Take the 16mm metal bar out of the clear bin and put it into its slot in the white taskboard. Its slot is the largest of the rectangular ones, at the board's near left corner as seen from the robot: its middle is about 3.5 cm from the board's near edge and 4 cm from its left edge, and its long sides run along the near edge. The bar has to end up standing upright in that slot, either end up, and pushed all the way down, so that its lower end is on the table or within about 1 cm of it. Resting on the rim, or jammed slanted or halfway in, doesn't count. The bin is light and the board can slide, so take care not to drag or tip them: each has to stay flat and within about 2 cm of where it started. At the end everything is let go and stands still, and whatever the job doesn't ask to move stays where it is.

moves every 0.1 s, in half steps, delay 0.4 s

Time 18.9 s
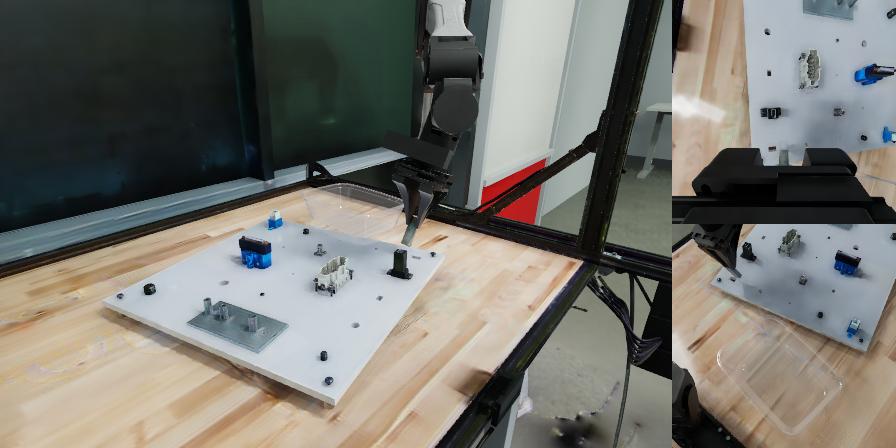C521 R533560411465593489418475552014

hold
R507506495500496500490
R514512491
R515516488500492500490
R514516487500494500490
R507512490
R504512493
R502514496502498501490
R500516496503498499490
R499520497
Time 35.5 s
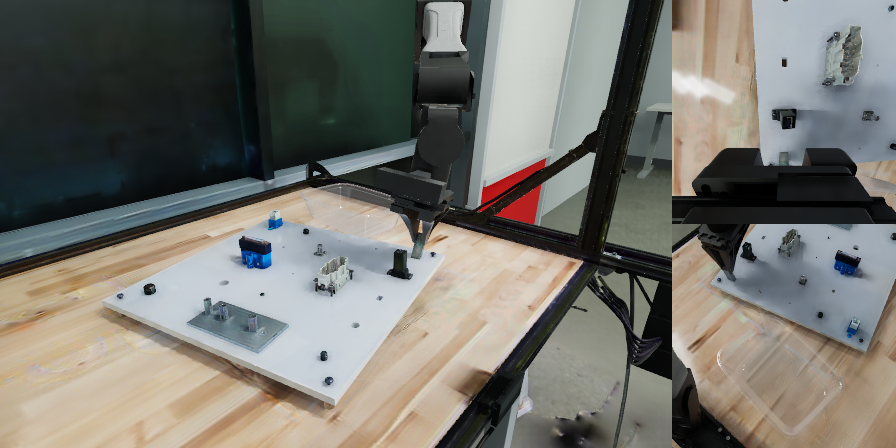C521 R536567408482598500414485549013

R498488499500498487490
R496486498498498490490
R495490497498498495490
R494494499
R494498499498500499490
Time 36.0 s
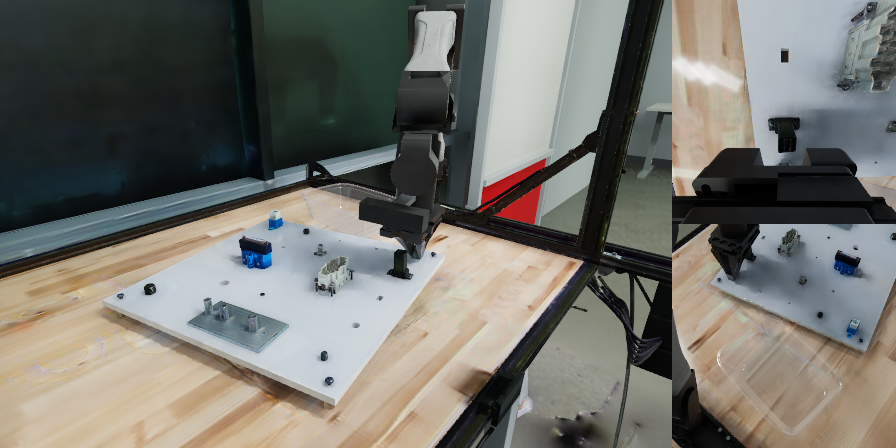C521 R534573408495600507413492549013

R494496499
R494496499
R494496499
R494496499
R494496499
R494496499
R496496498
R496498498
R495496497
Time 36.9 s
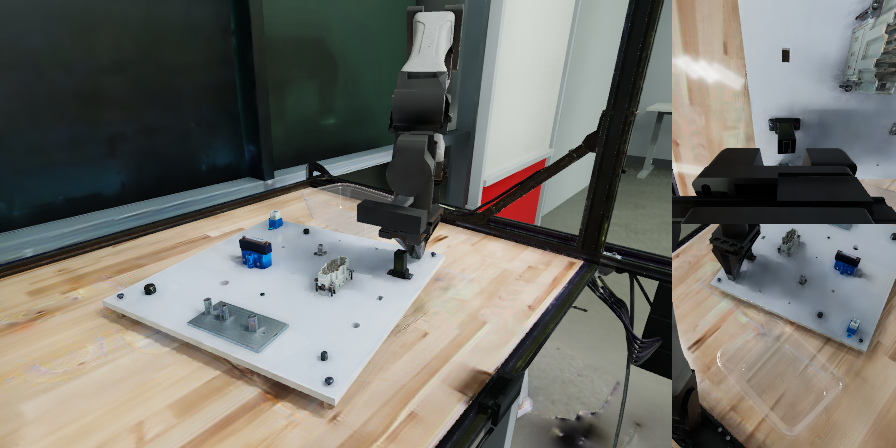C521 R534573408497600507413494549013

R496498498
R496498498
R496498498
R496498498
R496498498
R496498498
R496498498499498502518
R496498498499498502518
R496498498499500502518
R496496503
R496496507
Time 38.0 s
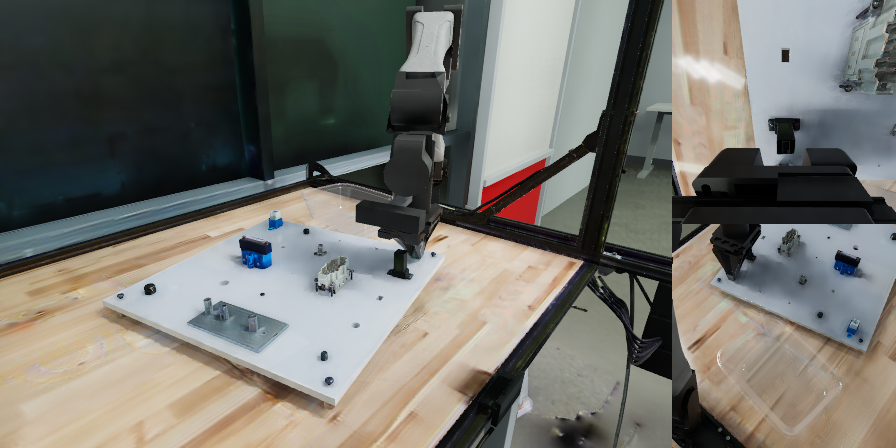C521 R534573408498600507413495549013

R496496507
R496482507
R499466506
R500442509
R500424513
R504408531
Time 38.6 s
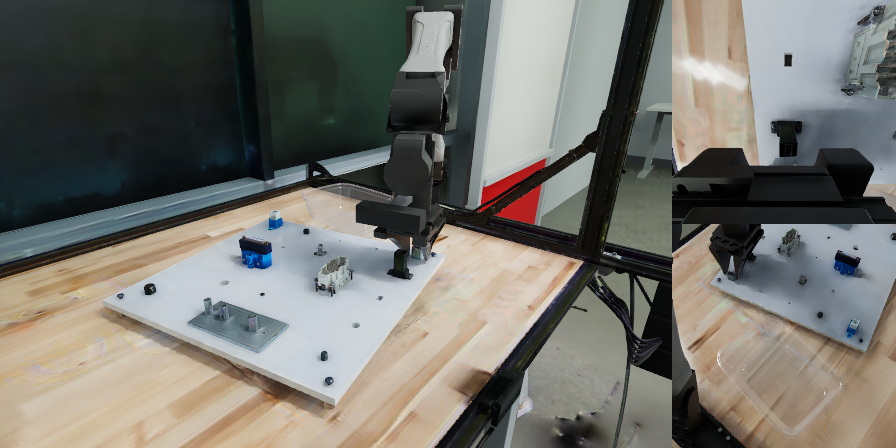C521 R534573407499600505413497549031

R509396548
R513406561
R514422568
R510452553
R508478540
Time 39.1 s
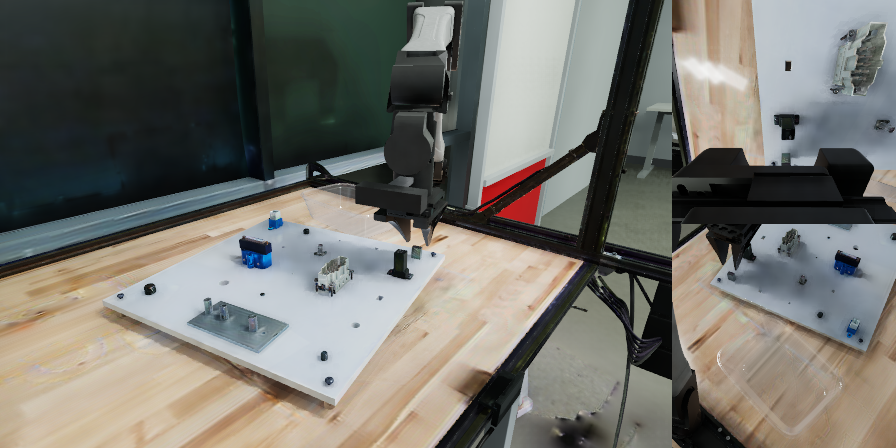C521 R534564406499600505413497549031

R505496530506498501500
R503500524
R502498522
R501496519
R501494516
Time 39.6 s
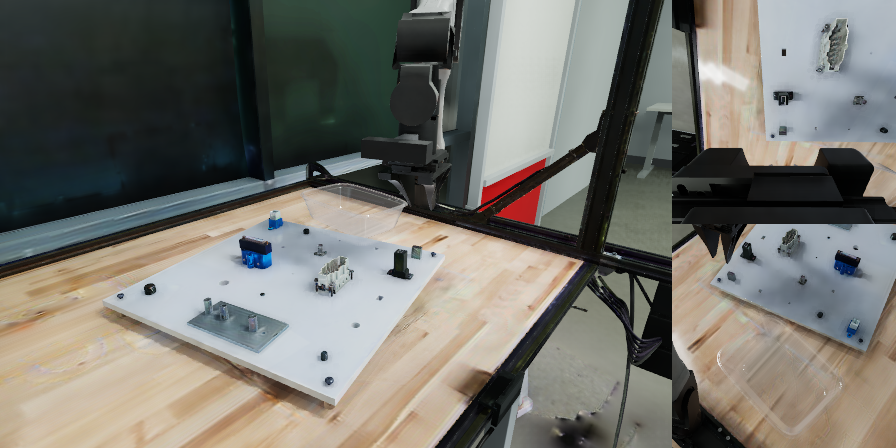C521 R536553412498600503413497549031

R499492511
R498492504
R499498502
hold
hold
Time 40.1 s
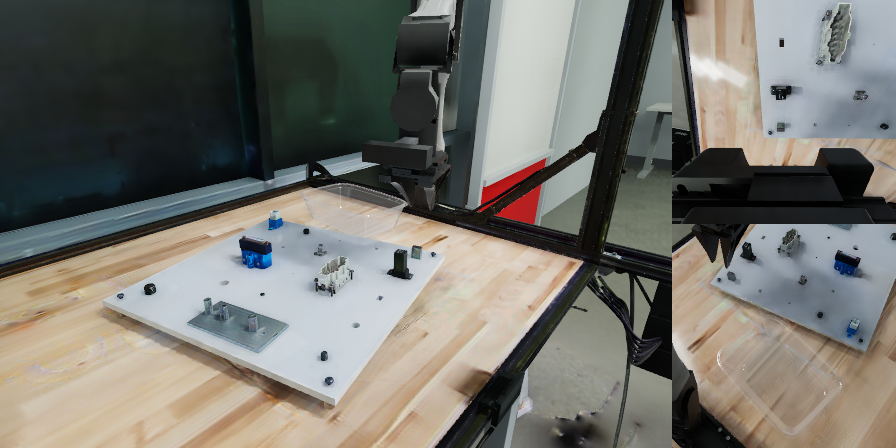C521 R536553415498600506412496548031

hold
hold
hold
hold
hold
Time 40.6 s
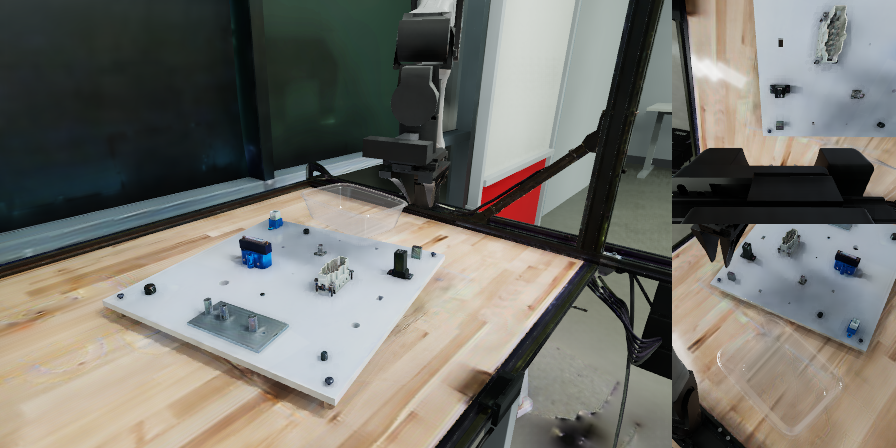C521 R536552415498600506412495548031

hold
hold
hold
hold
hold
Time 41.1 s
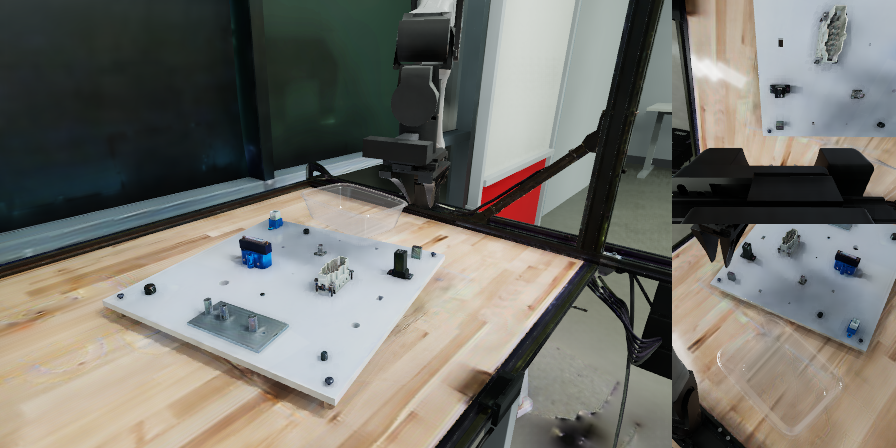C521 R536552415498600506412495548031

hold
hold
hold
hold
hold
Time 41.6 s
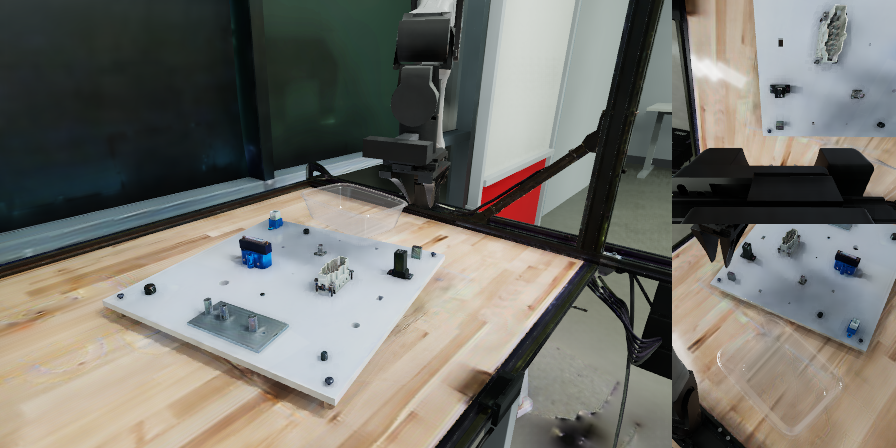C521 R536552415498600506412495548031

done
